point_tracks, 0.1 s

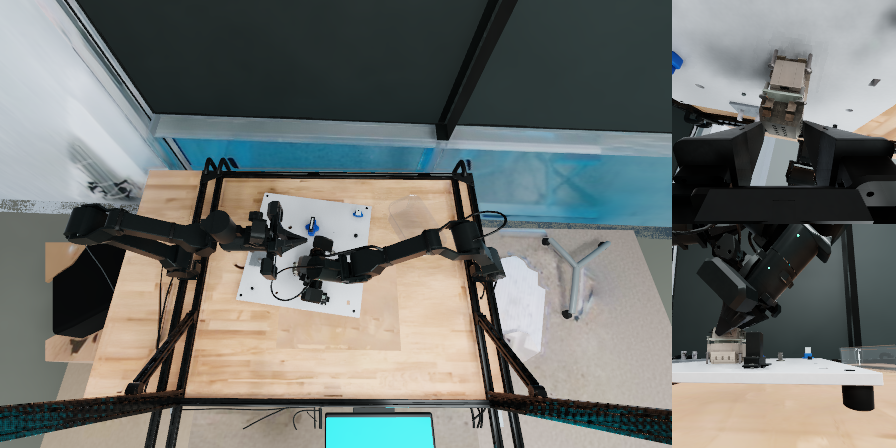R -100 131 984, -69 2 72, -20 95 -22, 34. Camera 1038, 1 -42 -91
0: (329.9, 270.9, 0.897)
1: (304.8, 258.8, 0.990)
2: (300.8, 276.4, 0.978)

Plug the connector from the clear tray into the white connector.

0: (329.9, 271.3, 0.903)
1: (303.7, 264.8, 0.991)
2: (302.2, 271.3, 0.987)
